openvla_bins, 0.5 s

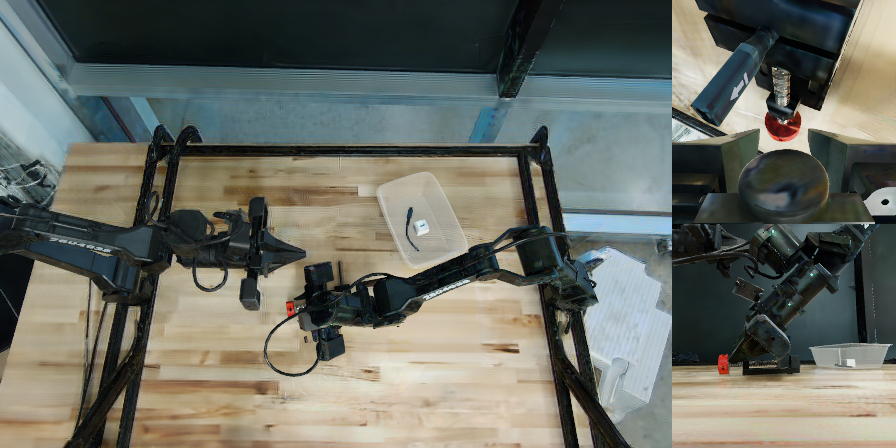R -72 179 1006, -71 11 70, 16 99 0, 42. Camera 1029, -1 -42 -91

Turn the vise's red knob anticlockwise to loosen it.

119 129 137 128 128 128 136
